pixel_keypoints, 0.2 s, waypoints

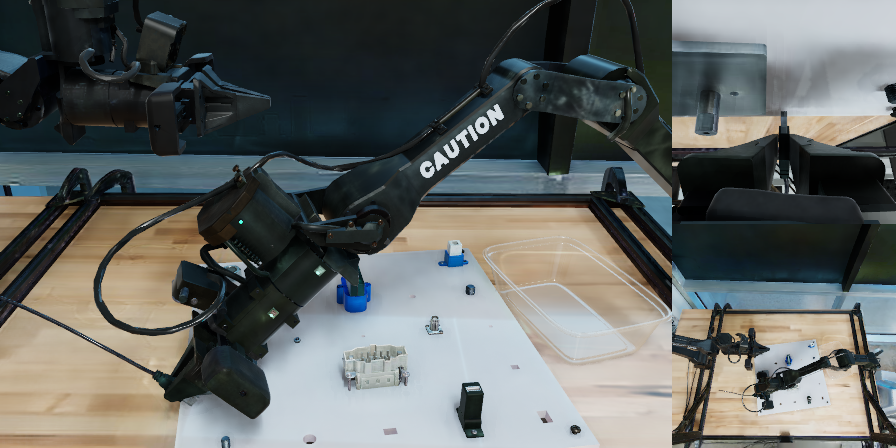R -152 157 616, -72 69 10, 23 38 -90, 8. Camera 464, 0 -90 -44

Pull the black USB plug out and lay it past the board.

R417633501331747499330770505
